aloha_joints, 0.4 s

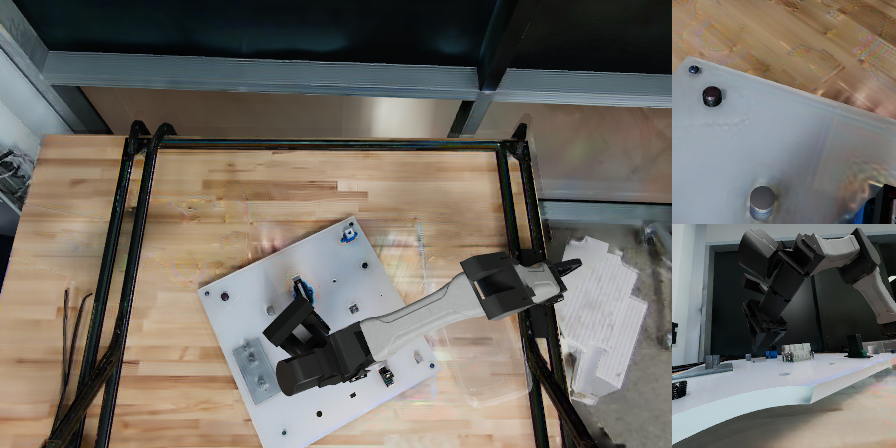R joints 22 131 104 -33 52 47, 520 83 69, 58 -62 -53, -69 -72 10, 39. Camera 452 269 1052, -2 -38 -93, -100 0 2
[0.377, 2.285, 1.810, -0.570, 0.910, 0.824, 0.52]

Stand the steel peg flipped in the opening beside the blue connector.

[0.394, 2.234, 1.922, -0.731, 0.851, 0.929, 0.52]
